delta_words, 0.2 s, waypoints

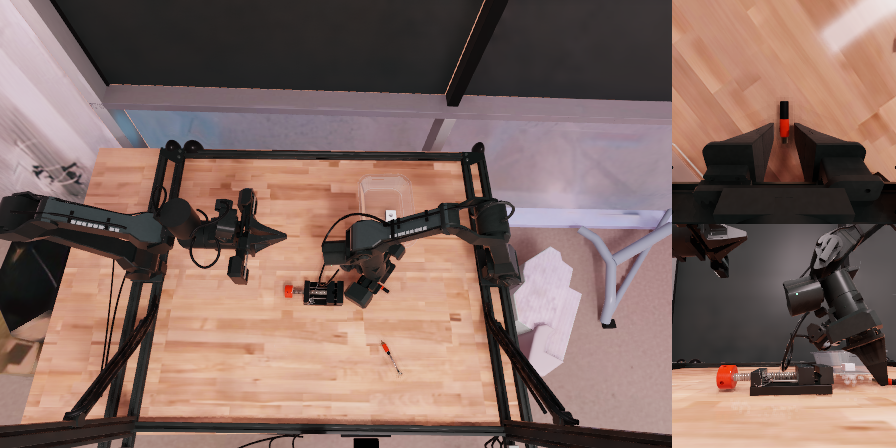R 159 1004 278, 26 95 -19, -60 1 -80, 21. Camera 1017, 4 91 41, 100 -5 0

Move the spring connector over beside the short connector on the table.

R up 22 near 6 tipaway 1 cw 1 open 9
